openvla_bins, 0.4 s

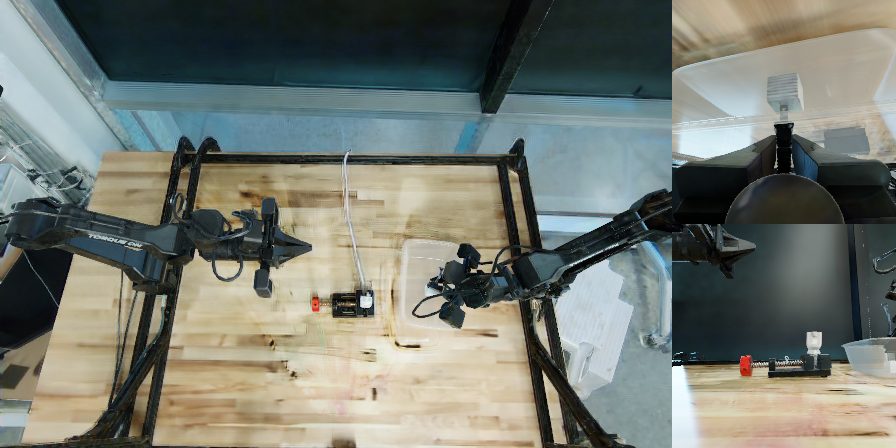R 233 142 1015, -65 7 76, -37 85 -39, 12. Camera 1040, 0 -41 -91

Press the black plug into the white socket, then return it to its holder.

106 115 83 129 120 108 0
